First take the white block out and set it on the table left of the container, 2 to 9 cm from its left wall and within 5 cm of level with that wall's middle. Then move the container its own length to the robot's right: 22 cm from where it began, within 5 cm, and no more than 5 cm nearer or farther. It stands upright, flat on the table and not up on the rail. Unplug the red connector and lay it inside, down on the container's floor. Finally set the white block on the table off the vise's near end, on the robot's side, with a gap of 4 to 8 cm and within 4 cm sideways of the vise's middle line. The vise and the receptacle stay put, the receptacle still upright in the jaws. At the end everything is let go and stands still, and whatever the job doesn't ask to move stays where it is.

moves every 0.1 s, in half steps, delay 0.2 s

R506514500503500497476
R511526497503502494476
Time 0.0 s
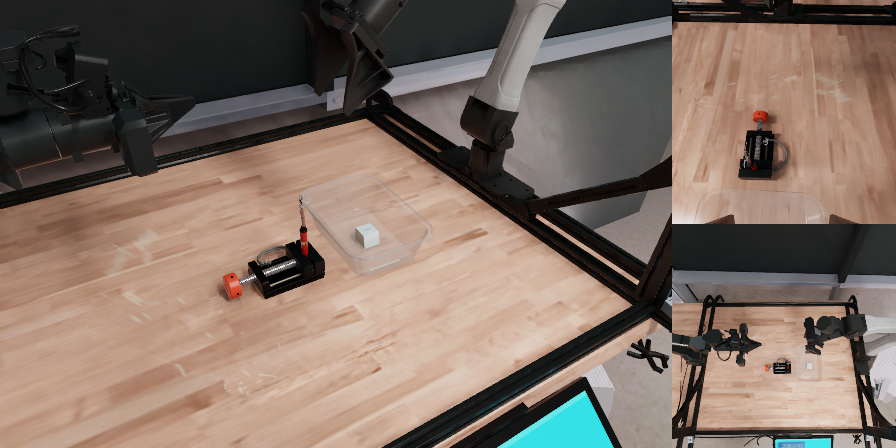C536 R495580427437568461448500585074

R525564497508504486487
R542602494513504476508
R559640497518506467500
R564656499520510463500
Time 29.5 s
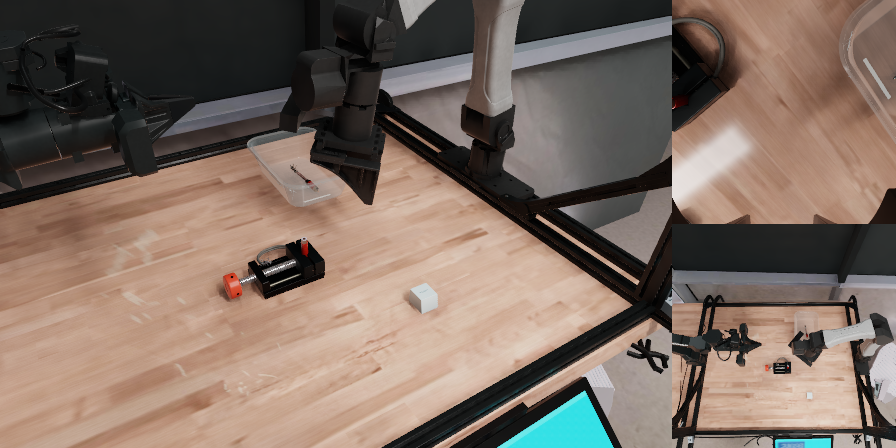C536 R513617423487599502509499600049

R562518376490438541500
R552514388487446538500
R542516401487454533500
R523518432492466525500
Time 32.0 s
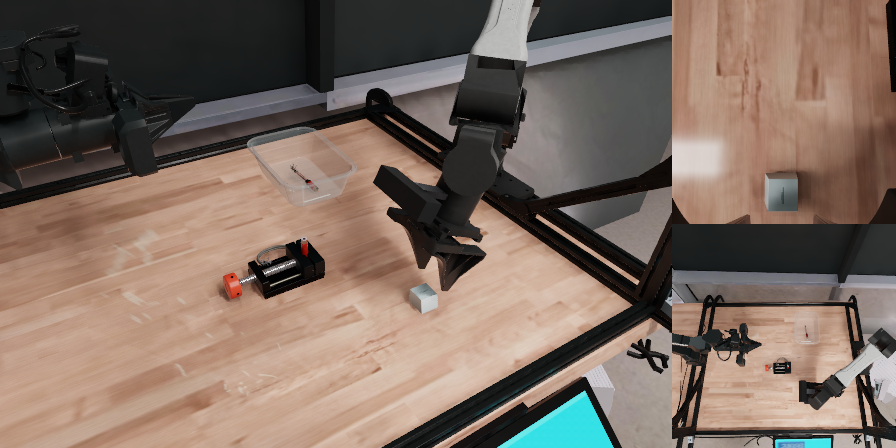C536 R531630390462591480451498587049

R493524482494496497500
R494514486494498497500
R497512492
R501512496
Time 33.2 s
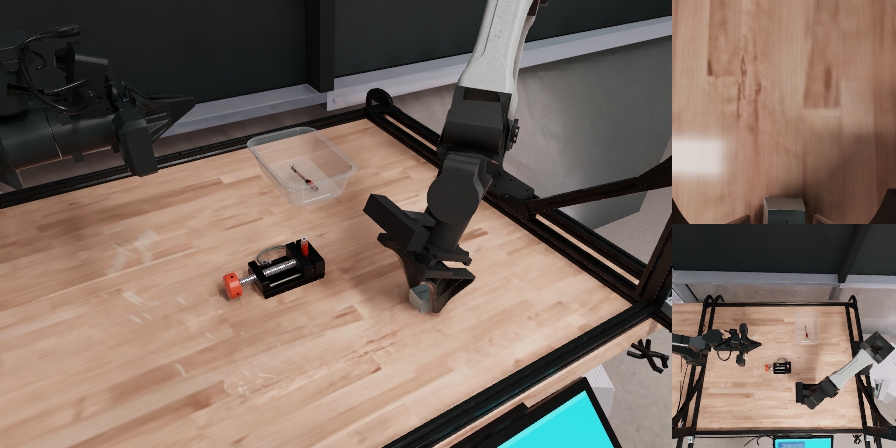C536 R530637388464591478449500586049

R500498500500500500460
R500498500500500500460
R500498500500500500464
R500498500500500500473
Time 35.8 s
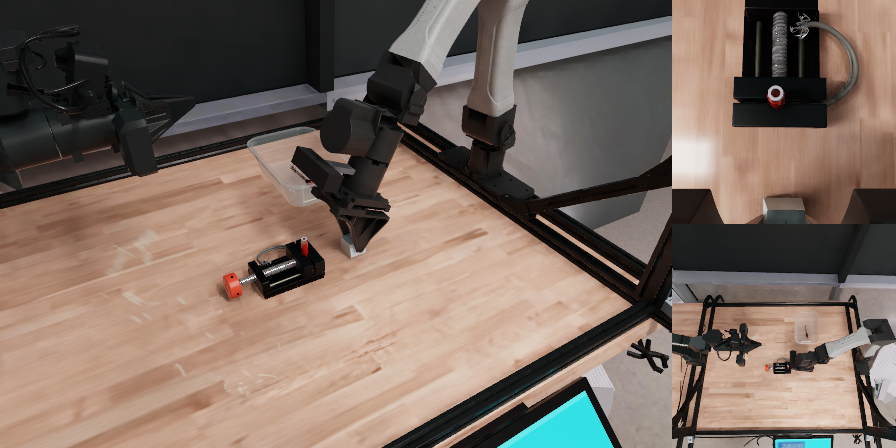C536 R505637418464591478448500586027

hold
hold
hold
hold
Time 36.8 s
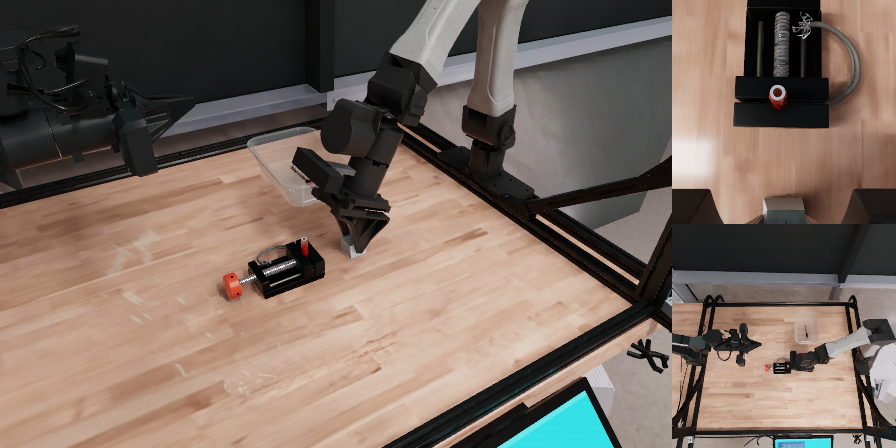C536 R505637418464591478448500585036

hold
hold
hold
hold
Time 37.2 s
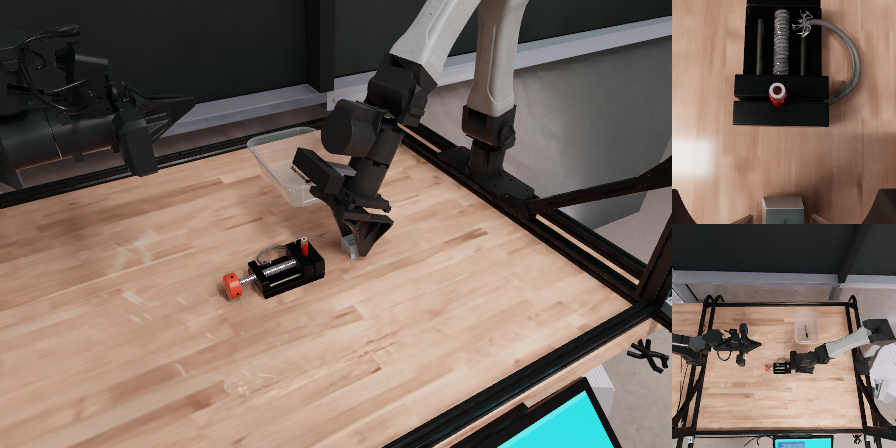C536 R505637418464591478448500585045

R500482500
R500468497
R510430504
R517392508
R531384517
R547402527
R555446535
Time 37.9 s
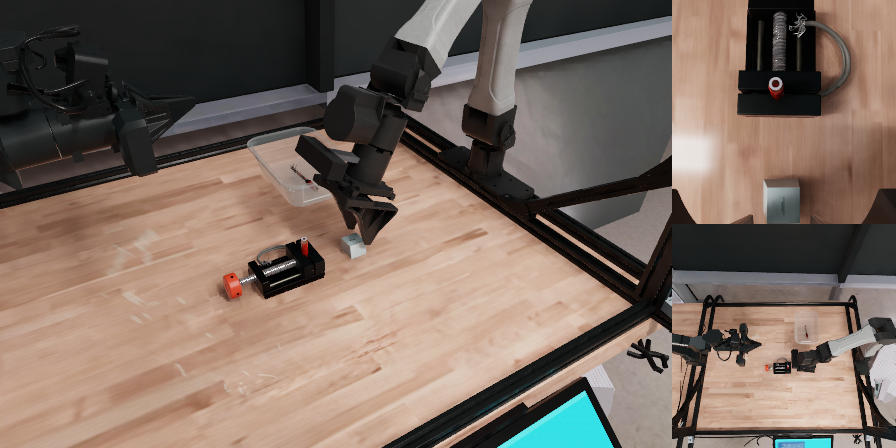C536 R507630419464591478448500586045

R555480535507498493500
R541502530508498492500
R528506523508500492500
R516500513506500497500
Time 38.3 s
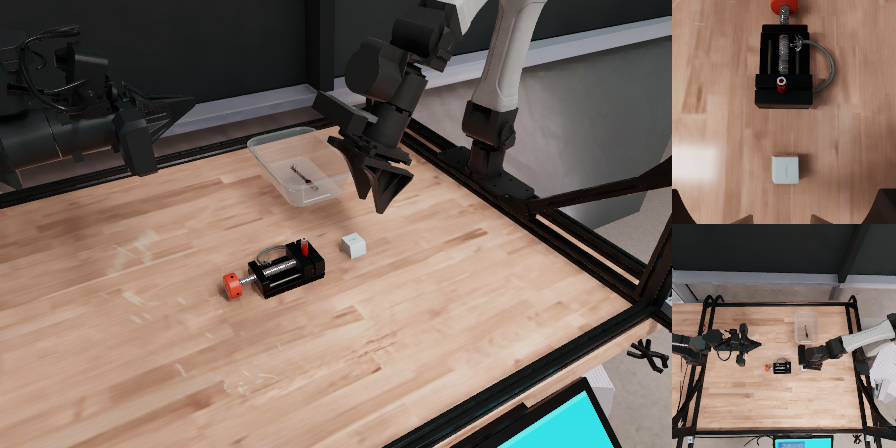C536 R512619421462589475448502586045

R510494507
R507494504
R507494504
R506494506
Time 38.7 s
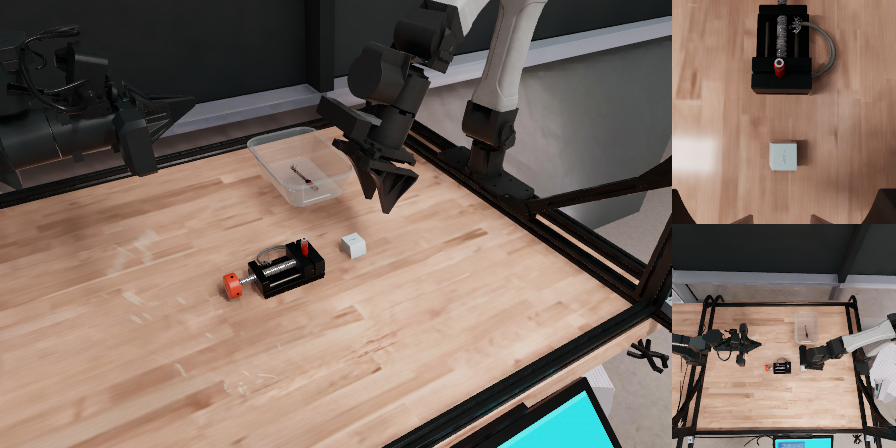C536 R514620423464590477448501585045

R503494506
R500496503
hold
hold
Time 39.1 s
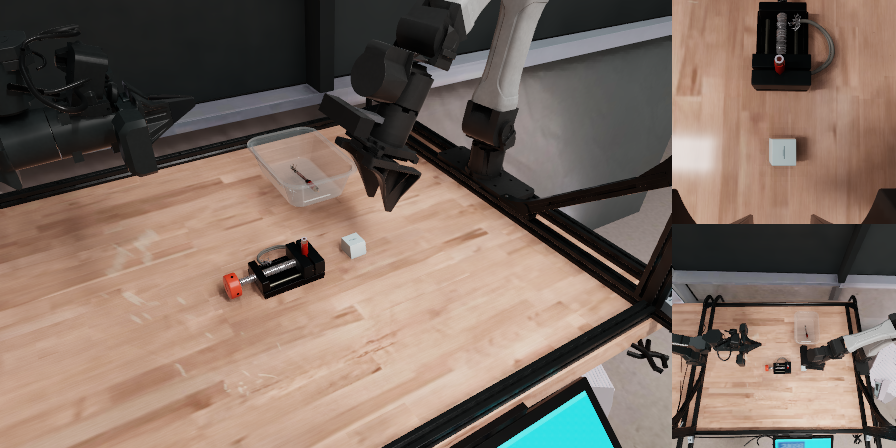C536 R515619424464591478448500585045

hold
hold
hold
hold
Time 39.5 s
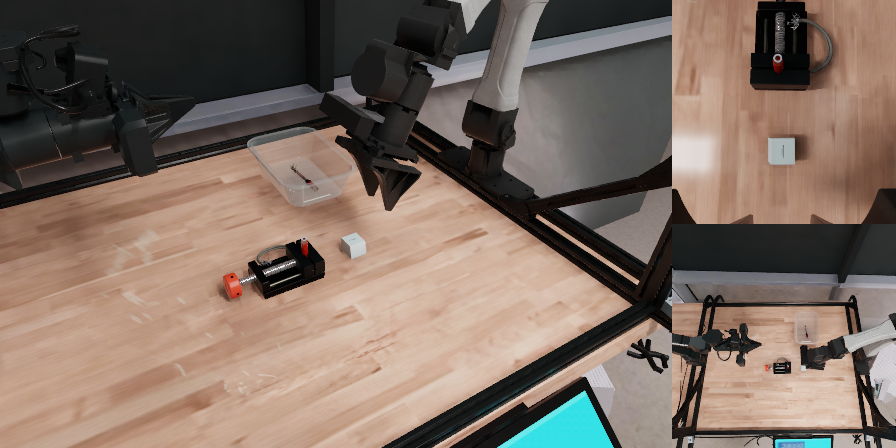C536 R515619424464591478448500586045

hold
hold
hold
hold
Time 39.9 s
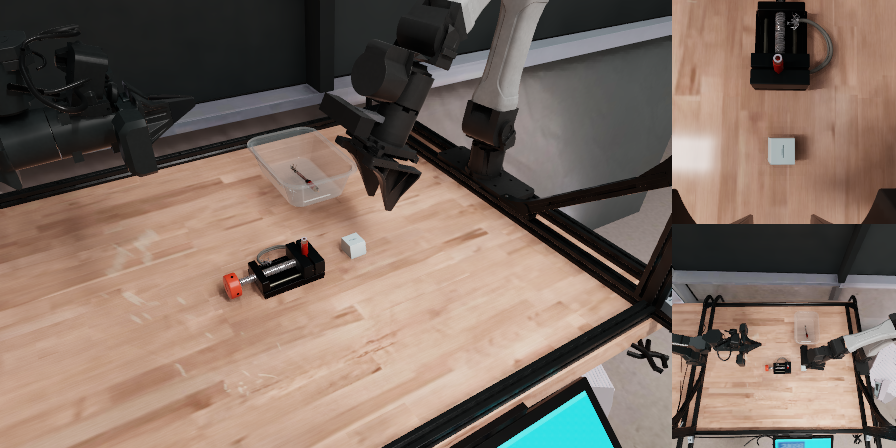C536 R515619424464591478448500586045

hold
hold
hold
hold
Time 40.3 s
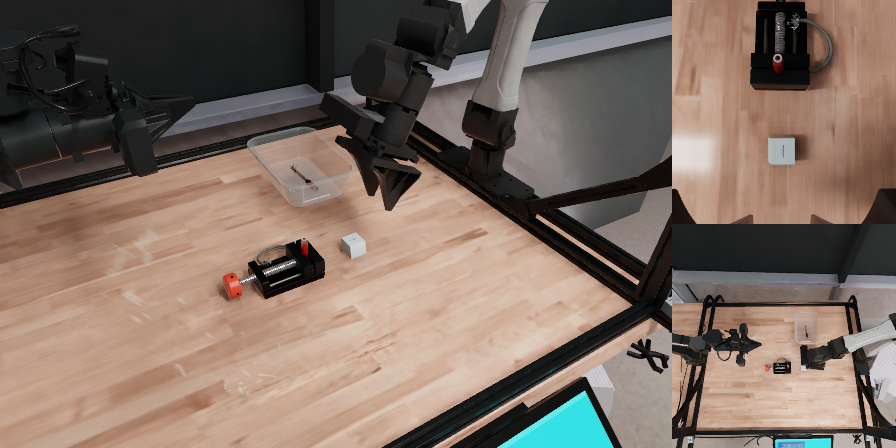C536 R515619424464591478448500586045

done
